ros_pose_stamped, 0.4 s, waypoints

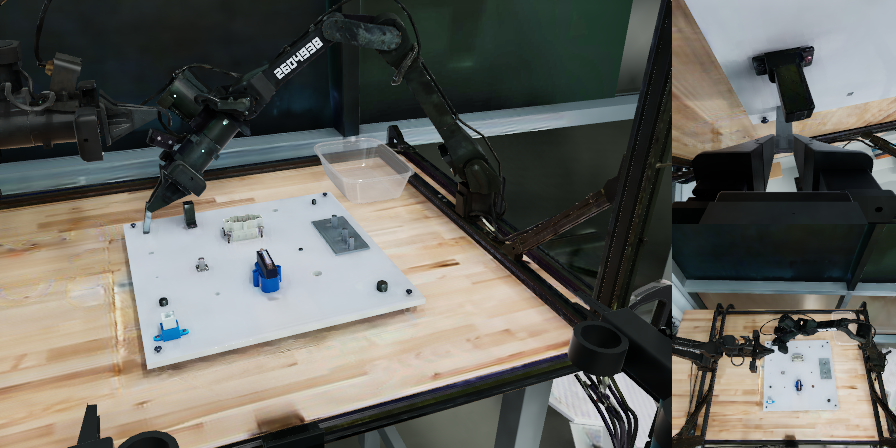R 554 -117 74, 74 15 -66, -2 98 20, 16. Camera 573 850 522, -30 -83 -47, -94 34 0
pose: {position: {x: 0.5537, y: -0.1171, z: 0.0740}, orientation: {x: 0.030, y: 0.910, z: 0.096, w: 0.402}}
gripper: {position: 0.0158}

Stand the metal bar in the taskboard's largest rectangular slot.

pose: {position: {x: 0.5572, y: -0.1137, z: 0.0720}, orientation: {x: 0.010, y: 0.935, z: 0.055, w: 0.350}}
gripper: {position: 0.0000}
